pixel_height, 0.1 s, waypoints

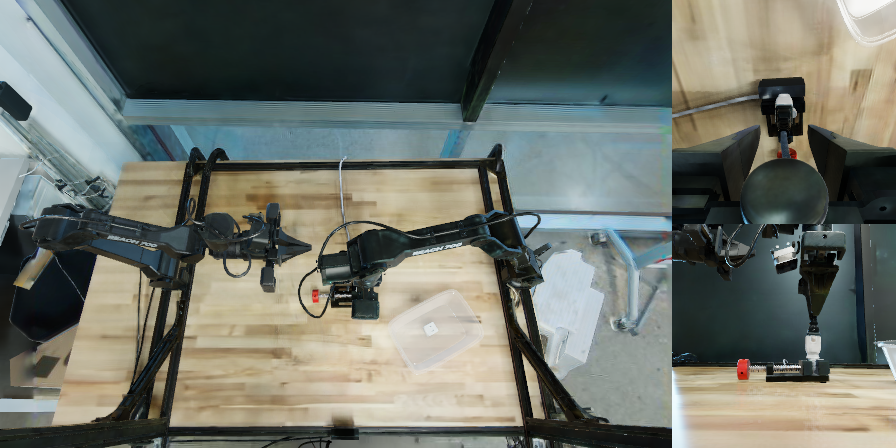R 55 910 255, -4 100 1, -5 1 -100, 44. Camera 1031, -1 91 42, 100 1 0

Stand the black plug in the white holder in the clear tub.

R364287116500500499480
